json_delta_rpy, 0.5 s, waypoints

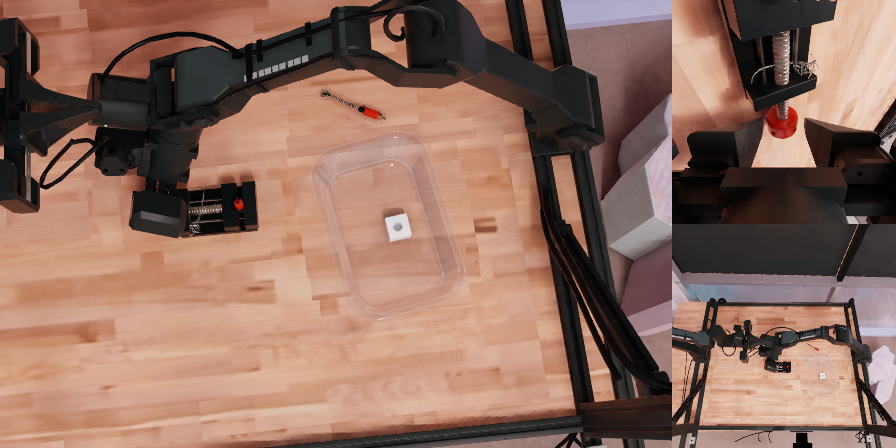R 535 50 27, 41 43 -80, 3 87 48, 42. Camera 336 342 1095, -3 -23 -97, -99 11 0

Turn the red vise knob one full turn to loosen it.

{"arm": {"position": {"x": 0.2, "y": 9.0, "z": 2.9}, "rotation": {"roll": -47.0, "pitch": 0.8, "yaw": -1.2}, "grip": 0.54}}
